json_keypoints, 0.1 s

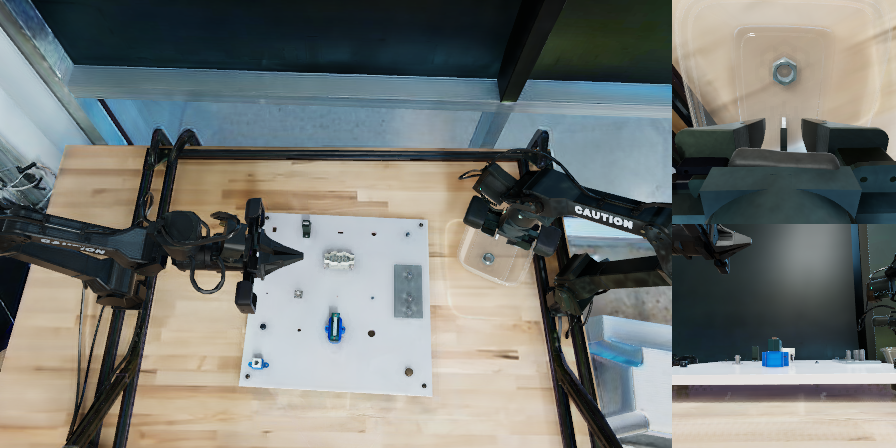R 120 -134 61, -2 -10 -99, 90 -43 2, 32. Camera 473 291 1042, 0 -42 -91, -100 0 0
{"arm": {"points": [123.3, -121.8, 180.8, 97.0, -122.8, 60.9, 143.9, -144.9, 62.1]}}

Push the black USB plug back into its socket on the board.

{"arm": {"points": [120.8, -129.1, 181.9, 93.1, -136.0, 62.9, 136.3, -156.6, 63.7]}}
